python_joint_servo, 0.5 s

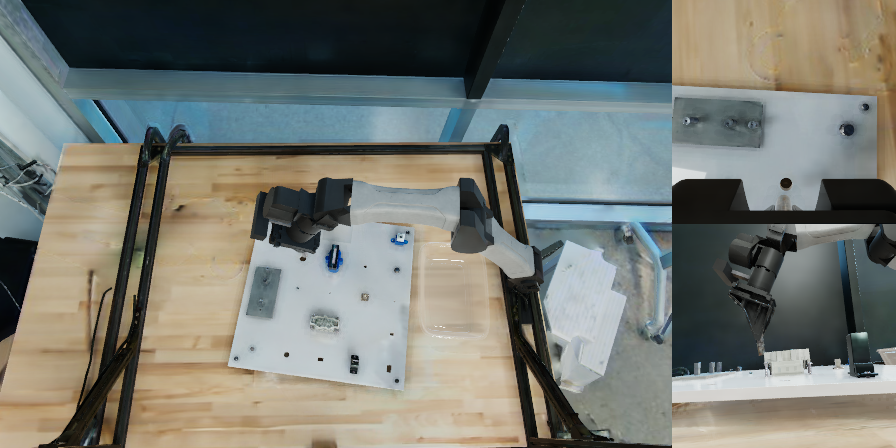R joints -6 134 129 -60 -1 -1, 512 -50 110, 42 -2 -91, -8 -100 -1, 13. Camera 454 310 1070, -2 -40 -92, -100 0 2
arm.servo_j([-0.103, 2.333, 2.253, -1.056, -0.019, -0.018])
arm.gripper.move(0.013)

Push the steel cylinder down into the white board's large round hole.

arm.servo_j([-0.108, 2.357, 2.233, -1.023, -0.006, 0.011])
arm.gripper.move(0.000)
